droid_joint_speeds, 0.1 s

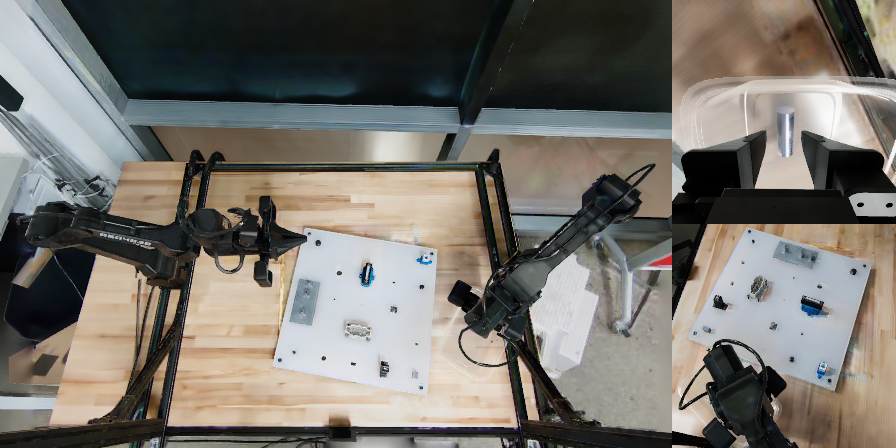R joints 42 61 23 -44 -2 -15, 109 106 27, 7 12 -99, -84 54 1, 32. Camera 469 302 1031, 1 -42 -91, -100 -1 0

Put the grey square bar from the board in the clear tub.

[0.00, -0.31, 0.26, -0.46, 0.00, -0.06, 0.60]
